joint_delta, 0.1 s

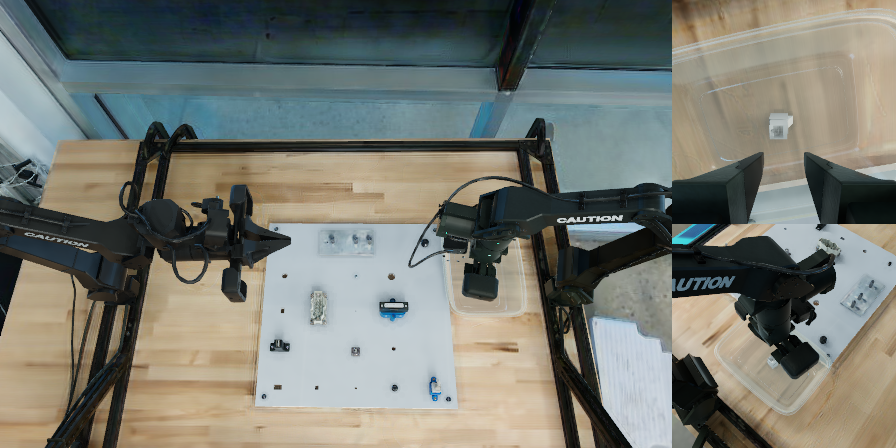R joints -14 74 42 -57 0 -2, 181 -44 65, 1 0 -100, 20 98 0, 34. Camera 442 311 1013, 2 -43 -90, -100 -1 -2

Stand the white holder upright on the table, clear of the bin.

R484485454526501484501
